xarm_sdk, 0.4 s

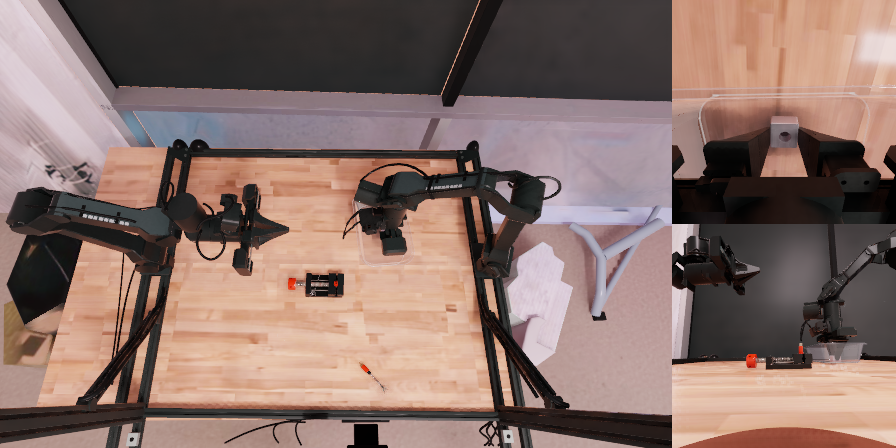R 278 -100 22, 0 1 -100, -7 100 1, 29. Camera 464 319 1017, -4 -41 -91, -100 0 4
arm.set_servo_cartesian([277.8, -100.2, 22.0, 179.3, -0.1, -175.7])
arm.set_gripper_position(307)

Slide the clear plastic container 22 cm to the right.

arm.set_servo_cartesian([278.0, -100.2, 18.5, 179.8, -0.2, -175.8])
arm.set_gripper_position(448)
